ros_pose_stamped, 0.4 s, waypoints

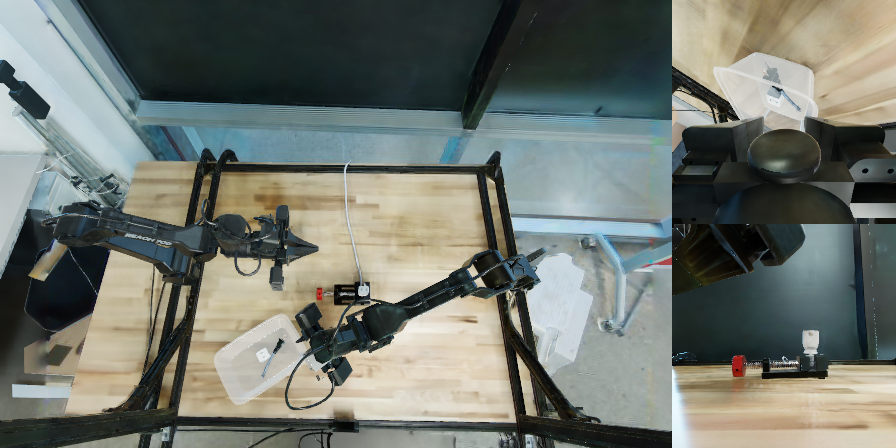R 563 204 97, 70 9 -71, -50 77 -39, 41. Camera 482 298 1030, 1 -42 -91, -100 -2 0
pose: {position: {x: 0.5630, y: 0.2040, z: 0.0972}, orientation: {x: -0.326, y: 0.866, z: -0.087, w: 0.370}}
gripper: {position: 0.0408}

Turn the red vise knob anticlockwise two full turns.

pose: {position: {x: 0.5430, y: 0.1387, z: 0.0933}, orientation: {x: -0.288, y: 0.883, z: -0.092, w: 0.359}}
gripper: {position: 0.0488}
